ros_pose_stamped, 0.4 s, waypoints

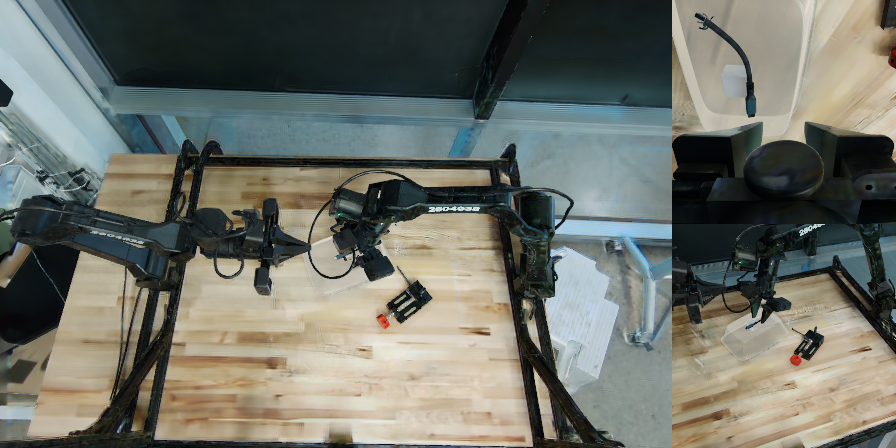R 443 -34 116, 31 22 -93, -46 89 5, 37. Camera 474 298 1026, 1 -42 -91, -100 -2 0
pose: {position: {x: 0.4428, y: -0.0343, z: 0.1157}, orientation: {x: -0.228, y: 0.954, z: 0.071, w: 0.180}}
gripper: {position: 0.0370}

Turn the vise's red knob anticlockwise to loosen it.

pose: {position: {x: 0.3529, y: 0.0785, z: 0.0755}, orientation: {x: -0.297, y: 0.940, z: 0.119, w: 0.121}}
gripper: {position: 0.0458}
